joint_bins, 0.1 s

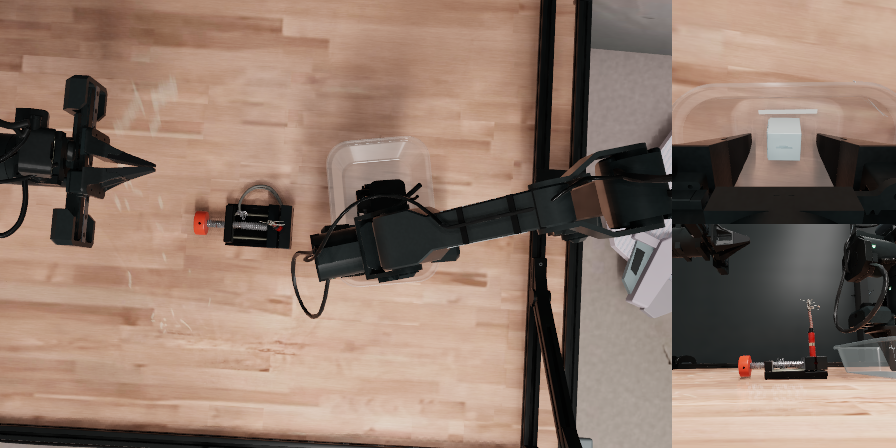R joints 15 95 52 -47 1 97, 253 67 22, 0 -3 -100, 99 14 0, 59. Camera 321 118 1054, 1 -7 -100, -100 -7 0

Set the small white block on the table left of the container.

128 128 128 128 128 128 190
